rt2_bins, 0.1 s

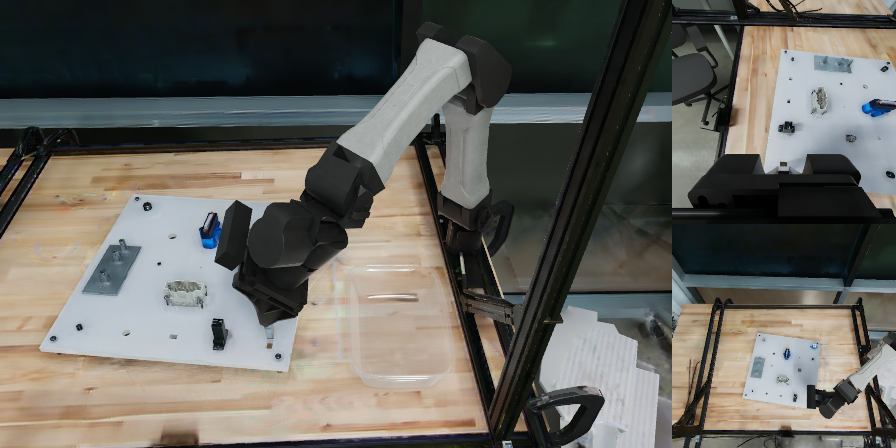R 340 223 99, 65 -6 -76, -5 -100 4, 14. Camera 260 744 727, -3 -75 -66, -100 4 0

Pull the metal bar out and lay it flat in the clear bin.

0 118 126 129 124 136 140 219
